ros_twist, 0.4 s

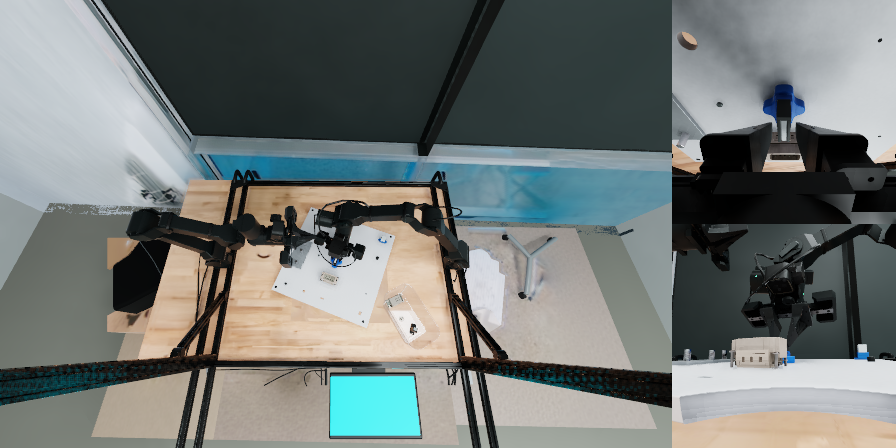R 466 7 68, 17 46 -87, -94 34 0, 24. Camera 467 311 1029, 0 -42 -91, -100 -2 0

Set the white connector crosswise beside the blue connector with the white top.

twist: {linear: {x: 0.000, y: 0.001, z: 0.018}, angular: {x: 0.00, y: 0.00, z: 0.00}}
gripper: {position: 0.027}
